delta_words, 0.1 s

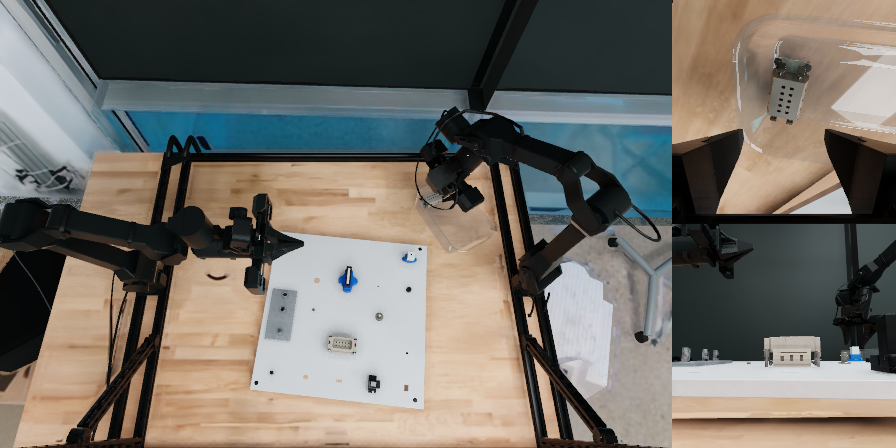R 260 943 532, -25 97 0, 53 14 -84, 60. Camera 1033, 0 91 42, 100 0 0

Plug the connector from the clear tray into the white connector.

R down 9 near 1 tipaway 0 close 1
